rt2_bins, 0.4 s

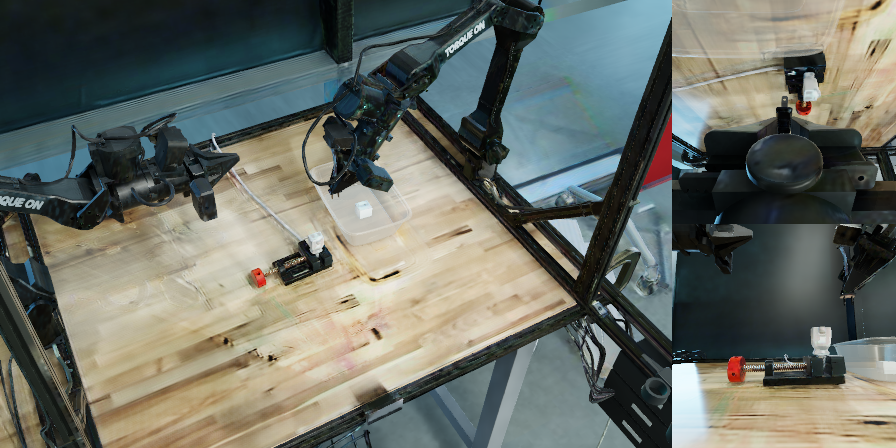R 358 22 151, 57 -4 -82, 7 100 1, 12. Camera 809 885 1034, -33 -62 -71, -89 46 0

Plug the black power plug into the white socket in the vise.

0 153 142 120 128 129 140 255
